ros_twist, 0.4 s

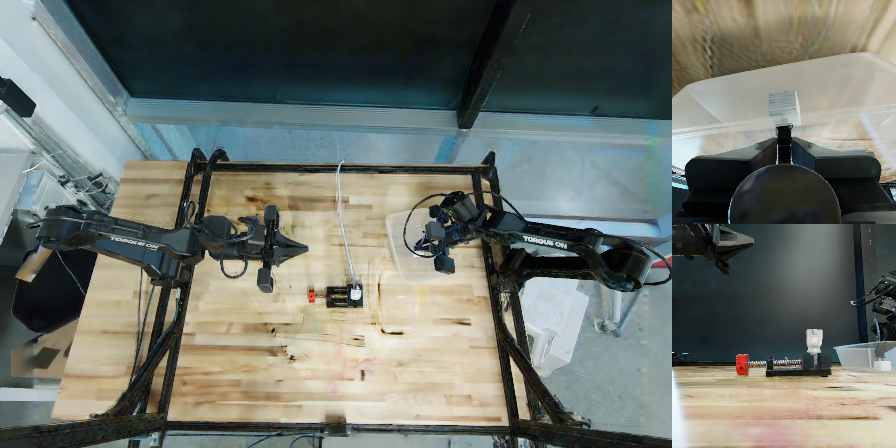R 233 -90 50, 65 1 -76, 0 100 1, 12. Camera 470 289 1036, 0 -41 -91, -100 -2 1

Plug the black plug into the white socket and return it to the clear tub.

twist: {linear: {x: 0.001, y: 0.001, z: 0.018}, angular: {x: 0.00, y: 0.01, z: -0.01}}
gripper: {position: 0.000}
